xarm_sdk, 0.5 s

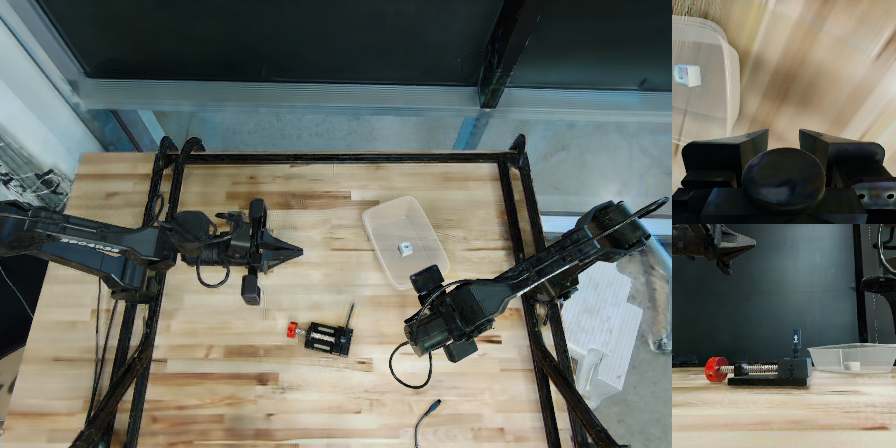R 265 63 78, 12 -29 -95, -43 85 -31, 29. Camera 468 304 1028, 0 -43 -90, -100 0 0
arm.set_servo_cartesian([265.2, 62.7, 77.6, -161.9, -1.3, -153.8])
arm.set_gripper_position(311)

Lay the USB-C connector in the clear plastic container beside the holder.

arm.set_servo_cartesian([264.3, 136.1, 63.6, -170.8, -1.4, -147.4])
arm.set_gripper_position(315)
